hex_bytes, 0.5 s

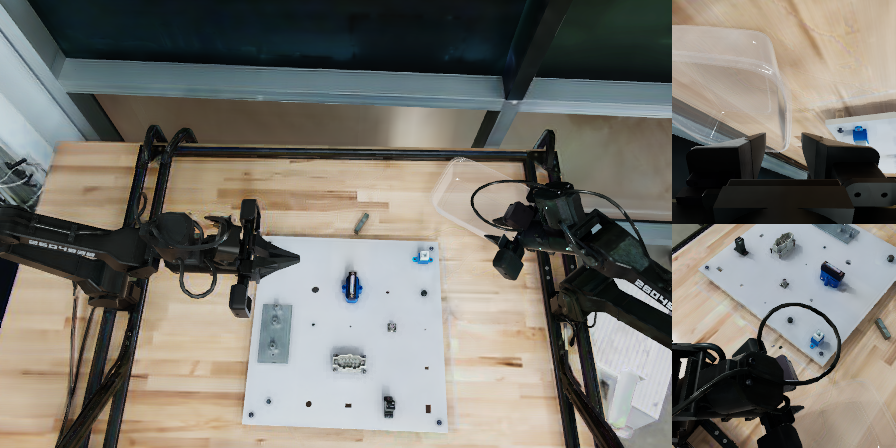R 325 946 424, -54 72 43, -52 11 -85, 33. Camera 1034, 0 91 42, 100 0 0

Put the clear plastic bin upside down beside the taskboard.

8808088D18027FC7FD916
